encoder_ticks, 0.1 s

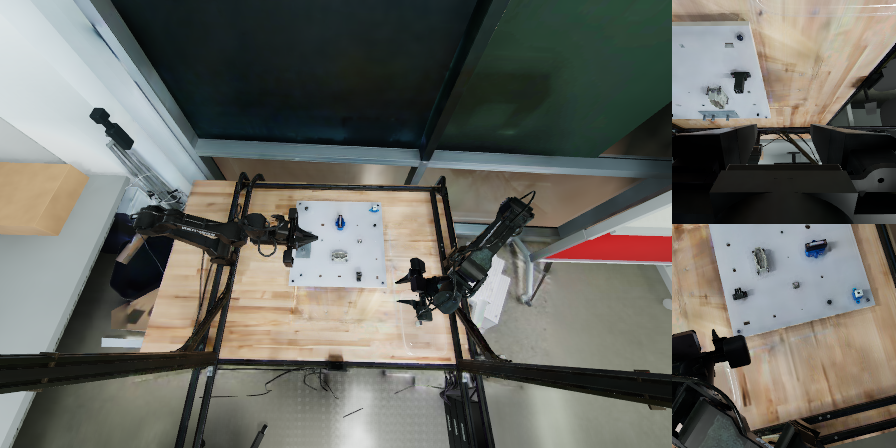R joints 47 64 49 -37 33 36, 264 149 185, 75 2 -67, -1 100 1, 54. Camera 475 318 1029, 0 -43 -90, -100 -3 1
2588,2781,2606,1630,2421,2453,54

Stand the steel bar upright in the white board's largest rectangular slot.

2649,2853,2660,1552,2405,2542,48
